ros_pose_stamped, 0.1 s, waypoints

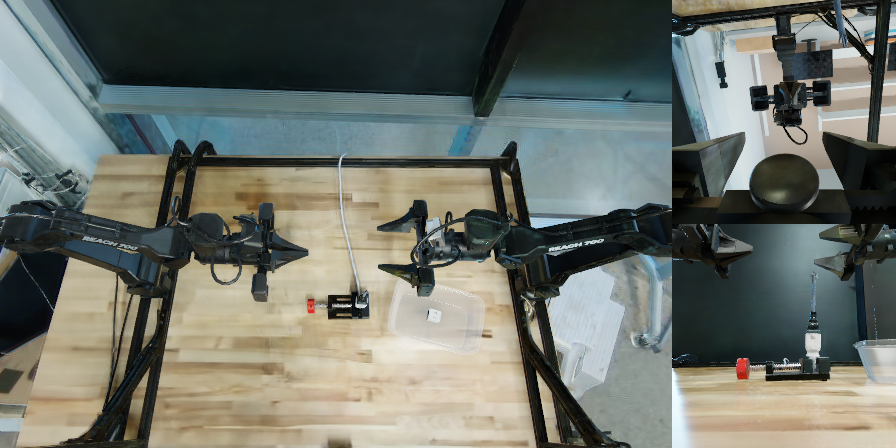R 384 -7 265, 100 -1 -6, 1 100 10, 80. Camera 478 305 1039, 0 -42 -91, -100 -1 0
pose: {position: {x: 0.3837, y: -0.0070, z: 0.2650}, orientation: {x: 0.038, y: 0.727, z: 0.030, w: 0.685}}
gripper: {position: 0.0798}

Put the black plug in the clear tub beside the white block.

pose: {position: {x: 0.3871, y: 0.0018, z: 0.2560}, orientation: {x: 0.038, y: 0.727, z: 0.030, w: 0.685}}
gripper: {position: 0.0716}
